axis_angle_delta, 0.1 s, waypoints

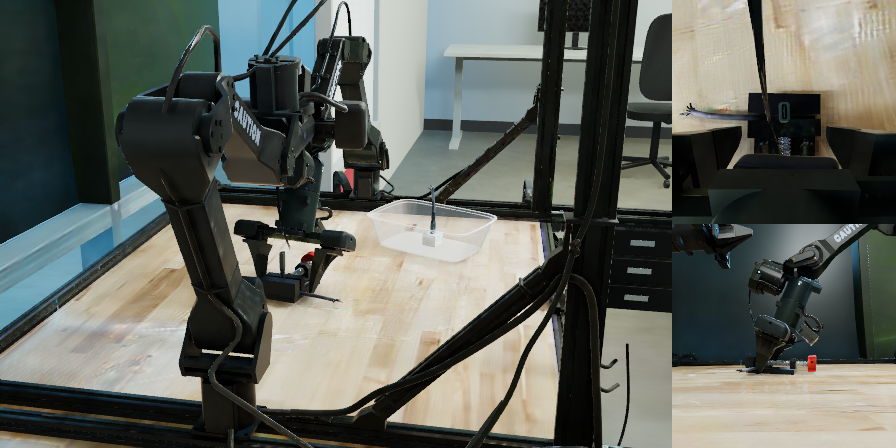R 509 -46 21, 40 -8 -91, -18 -98 0, 79. Camera 1664 246 489, -94 -17 -30, -18 98 0

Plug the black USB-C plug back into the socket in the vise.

position: -4.3 1.2 1.0; rotation: -0.54 -0.09 0.84 0.6; gripper: 8.0
